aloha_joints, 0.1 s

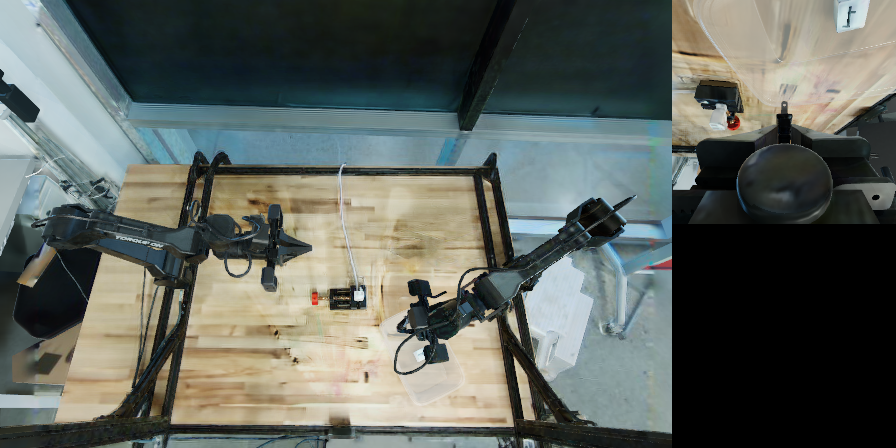R joints 32 76 43 -17 15 17, 313 145 116, 66 11 -75, -17 99 0, 13. Camera 474 306 1045, 1 -42 -91, -100 -2 0
[0.559, 1.332, 0.748, -0.301, 0.258, 0.298, 0.16]

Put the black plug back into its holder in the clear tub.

[0.664, 1.305, 0.705, -0.303, 0.309, 0.363, 0.00]
